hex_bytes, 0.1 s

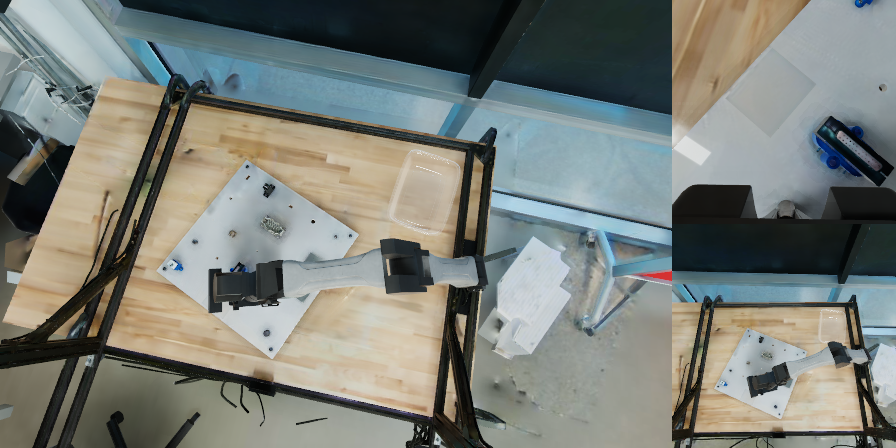R -186 900 56, -43 90 -2, -9 -2 100, 13. Camera 945, 0 97 25, 100 0 0

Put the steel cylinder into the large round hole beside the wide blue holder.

7F780A80D800800800FFF
